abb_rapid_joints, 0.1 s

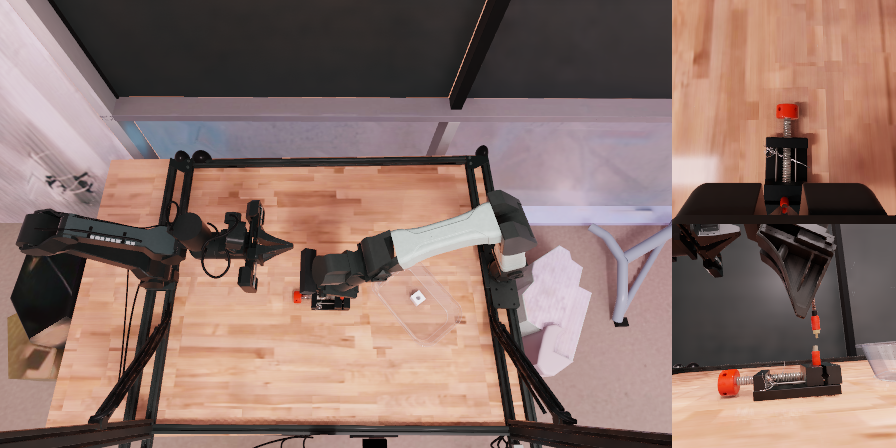R joints 10 113 92 -43 5 9, 437 70 109, 46 -1 -89, -1 -100 1, 3. Camera 461 319 1074, -2 -40 -92, -100 1 2
MoveAbsJ [10.2,112.7,92.4,-43.2,5.2,9.3], vmax, fine, tool0;
g_MoveTo 2.7;

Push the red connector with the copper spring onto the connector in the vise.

MoveAbsJ [10.0,113.4,93.0,-43.0,4.8,9.3], vmax, fine, tool0;
g_MoveTo 0.0;
